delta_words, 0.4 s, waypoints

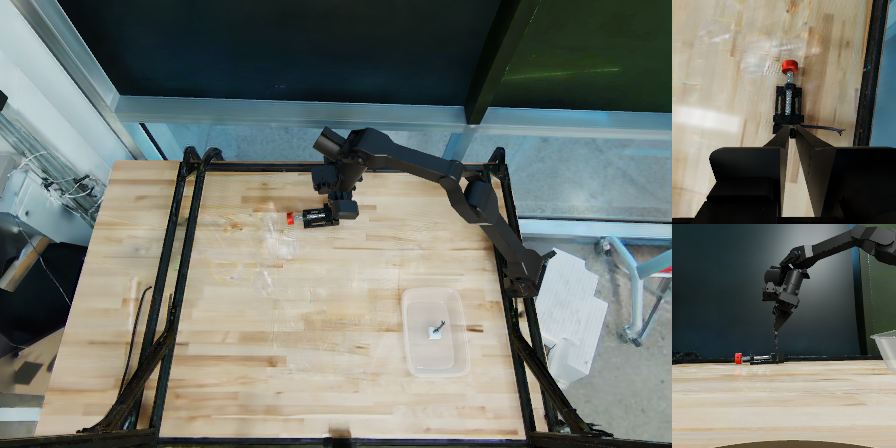R -8 920 511, -35 94 -5, -15 0 99, 5. Camera 1034, 0 90 43, 100 0 0

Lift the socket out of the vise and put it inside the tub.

R right 5 up 16 near 118 tipnear 2 ccw 1 tipright 3 close 5
